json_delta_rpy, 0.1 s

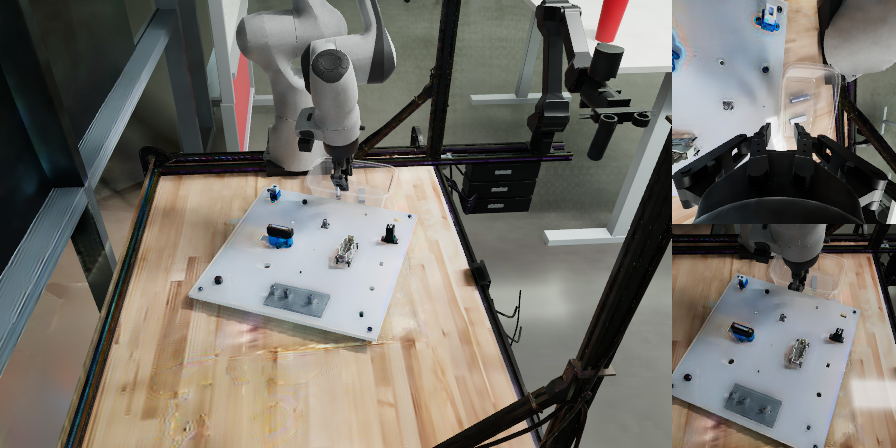R 237 107 113, -29 12 -95, -91 27 31, 36. Camera 1304 16 845, -78 5 -63, 7 100 0

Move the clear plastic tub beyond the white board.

{"arm": {"position": {"x": 0.0, "y": -0.5, "z": -0.1}, "rotation": {"roll": 0.1, "pitch": 0.0, "yaw": 0.2}}}
